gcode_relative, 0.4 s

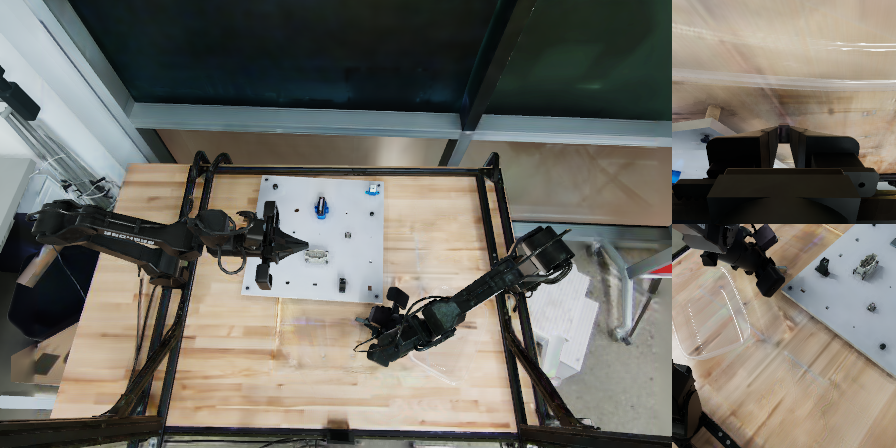R 387 115 30, 62 -24 -75, 34 94 -2, 10. Camera 465 313 1025, 1 -44 -90, -100 -2 0

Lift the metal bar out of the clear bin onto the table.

G91 G1 X-1.6 Y0.8 Z-8.4 A0.1 B-0.2 C0.0 S5.9
